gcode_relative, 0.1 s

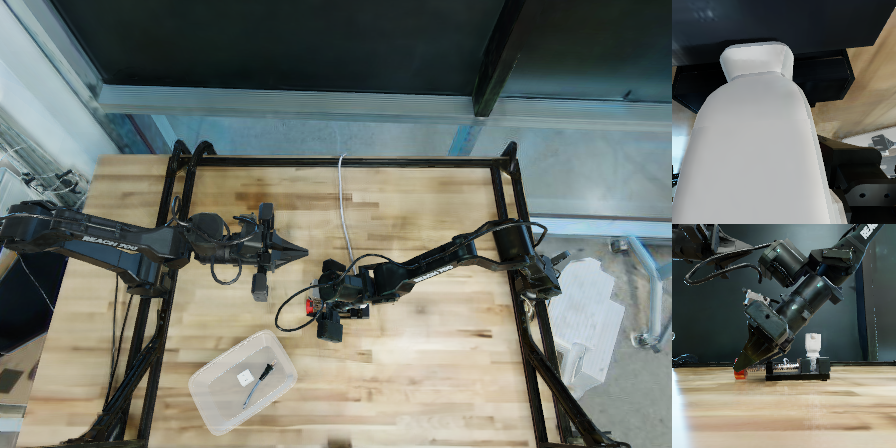R 532 50 24, 69 1 -73, 6 100 7, 41. Camera 478 305 1039, 0 -42 -91, -100 -1 0

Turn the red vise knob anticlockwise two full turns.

G91 G1 X-0.1 Y0.4 Z0.6 A-2.8 B0.1 C2.9 S39.5
